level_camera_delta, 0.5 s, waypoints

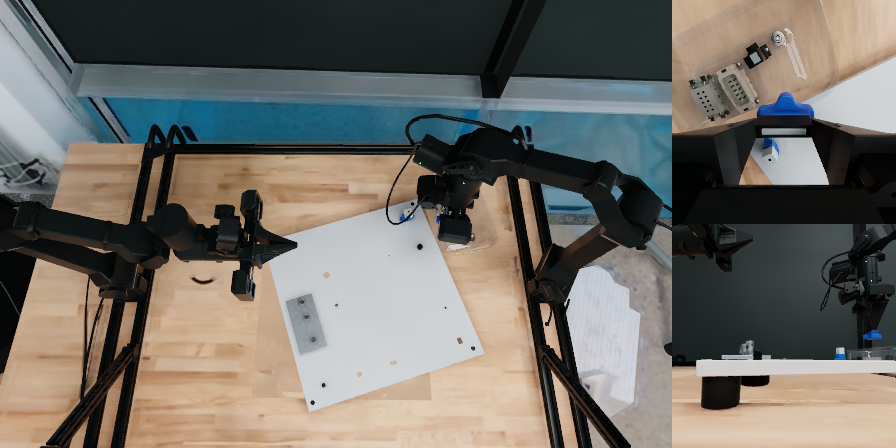R 247 907 440, 1 100 0, -18 0 -98, 47. Camera 1030, 0 91 42, 100 0 0

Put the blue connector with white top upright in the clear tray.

R523543508500504500487
